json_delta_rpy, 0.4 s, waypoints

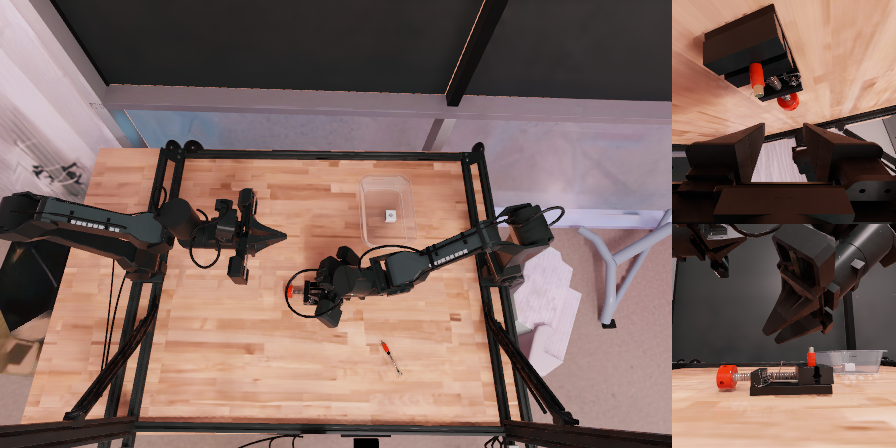R 469 57 79, 72 -12 -68, 31 94 17, 40. Camera 463 308 1017, -4 -41 -91, -100 0 5

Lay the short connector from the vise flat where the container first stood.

{"arm": {"position": {"x": -40.8, "y": 2.4, "z": -1.5}, "rotation": {"roll": -14.8, "pitch": -14.2, "yaw": -15.7}, "grip": 0.49}}
